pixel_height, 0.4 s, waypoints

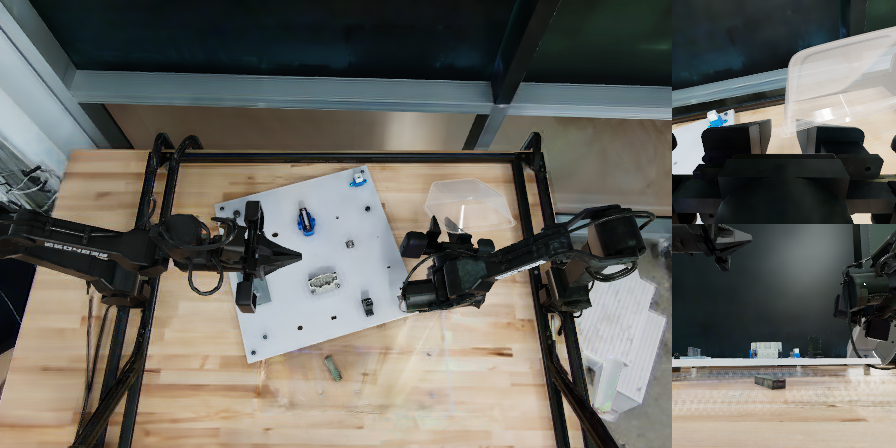R 219 929 429, -5 28 96, 98 21 -1, 25. Camera 1049, 0 91 41, 100 0 0

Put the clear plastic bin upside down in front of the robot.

R440235102477477484518
